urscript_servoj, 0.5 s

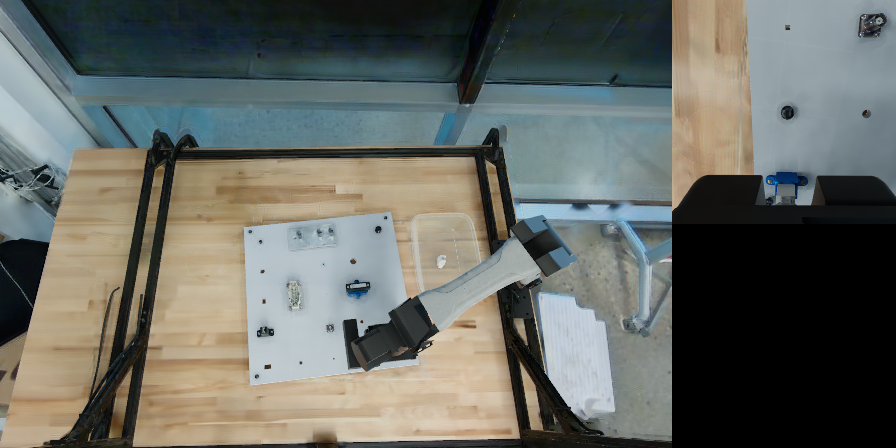R joints 27 109 82 -57 0 22, 292 170 75, 10 5 -99, 10 -99 -4, 7. Camera 454 295 1060, -2 -39 -92, -100 2 1
servoj([0.4786, 1.8991, 1.4396, -1.0010, -0.0035, 0.3781])
rq_move(232)

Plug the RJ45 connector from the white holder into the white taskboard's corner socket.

servoj([0.4812, 1.8992, 1.4402, -1.0044, 0.0014, 0.3806])
rq_move(157)
